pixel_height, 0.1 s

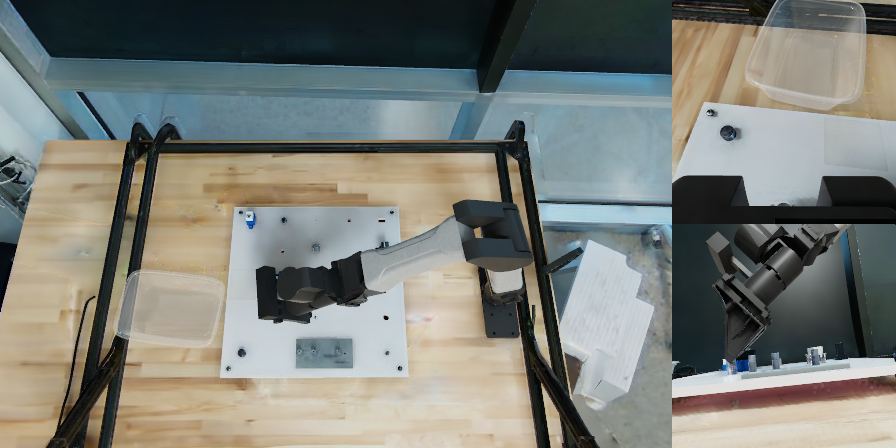R -107 1026 236, -73 67 -9, -11 0 99, 13. Camera 1086, 1 92 39, 100 -1 0

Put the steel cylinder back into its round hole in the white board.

R282315058501500498487
